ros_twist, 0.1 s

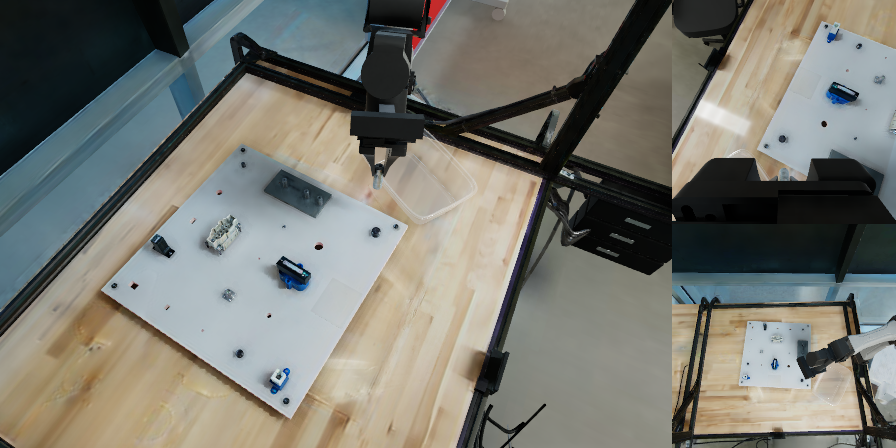R 287 88 153, 45 19 -87, 37 -93 -1, 13. Camera 733 231 712, -48 -24 -84, -45 89 0

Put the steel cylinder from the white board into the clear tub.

twist: {linear: {x: -0.079, y: 0.031, z: 0.004}, angular: {x: -0.01, y: 0.01, z: 0.17}}
gripper: {position: 0.000}
